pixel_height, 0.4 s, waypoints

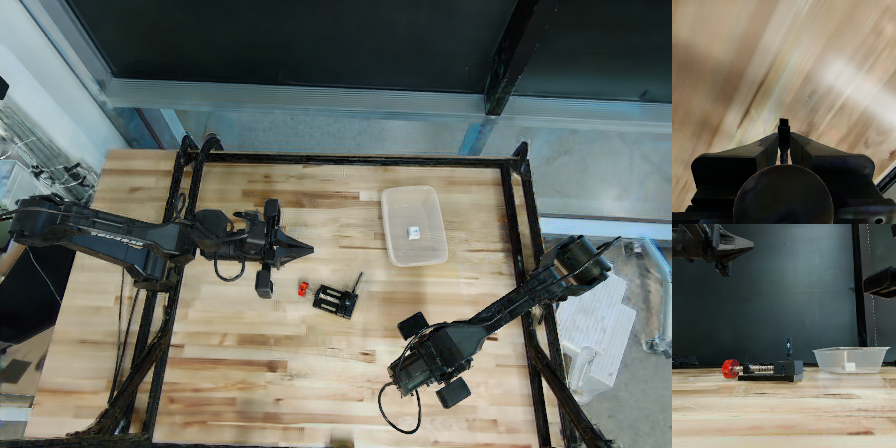R 192 991 113, 1 100 0, 47 0 -88, 10. Camera 1057, -1 91 41, 100 1 0

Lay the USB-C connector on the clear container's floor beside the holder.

R421290085500471500494
